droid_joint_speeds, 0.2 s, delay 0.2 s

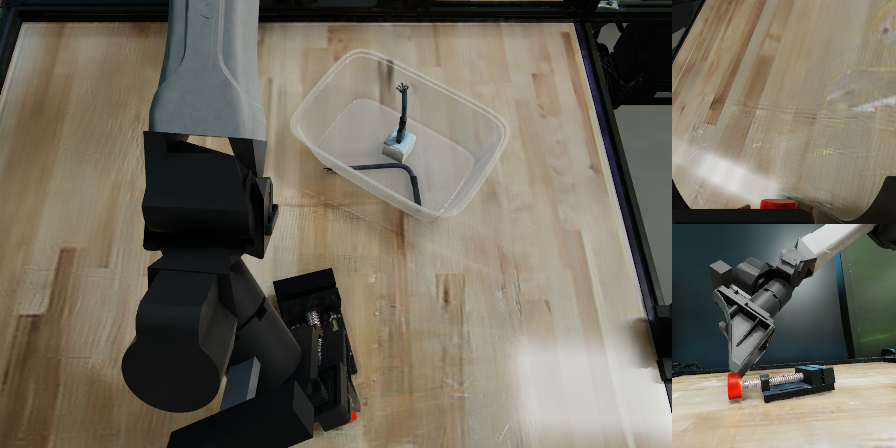R joints -5 131 98 -21 -30 -5, 533 35 39, 55 46 -70, 28 -89 -36, 53. Camera 628 43 584, -45 0 -89, 0 100 0

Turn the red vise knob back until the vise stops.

[-0.07, 0.15, 0.03, 0.10, -0.28, 0.16, 0.42]
